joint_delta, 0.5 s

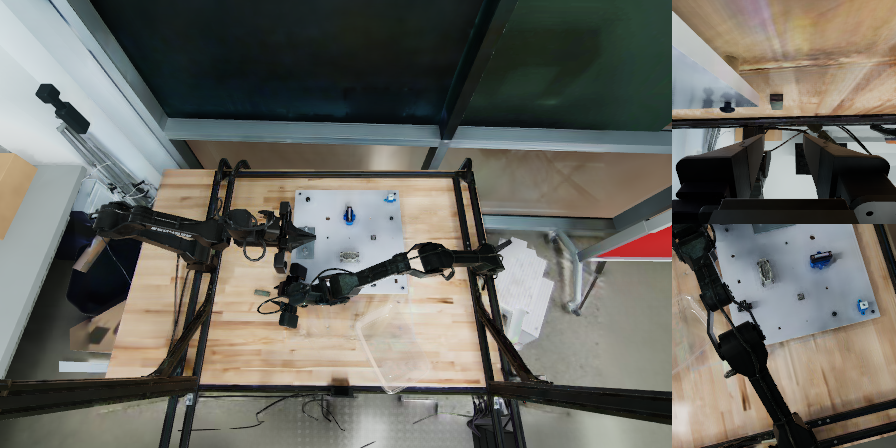R joints 14 147 114 0 18 12, 666 113 58, 85 -10 -52, 12 99 1, 37. Camera 470 319 1041, 1 -42 -91, -100 -2 -1

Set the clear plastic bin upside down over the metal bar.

R532382417371479623503
